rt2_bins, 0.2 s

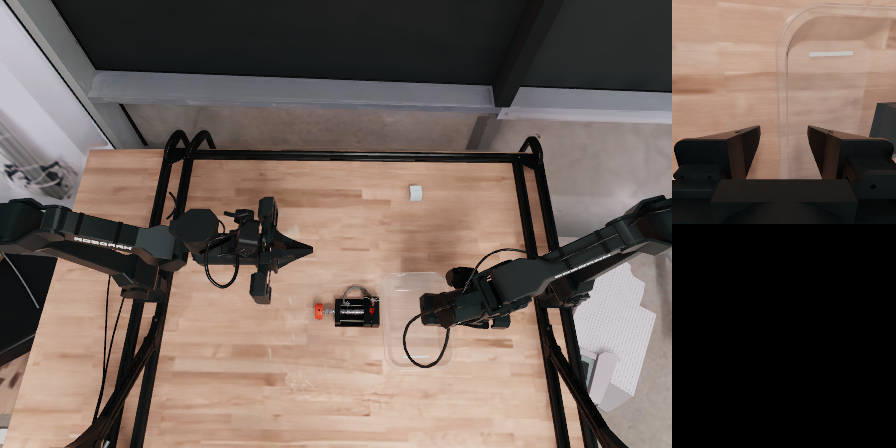R 247 73 53, 25 1 -97, 97 3 25, 45. Camera 484 321 1057, 1 -43 -90, -100 -2 0

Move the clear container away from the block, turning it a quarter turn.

0 128 128 127 128 128 128 254
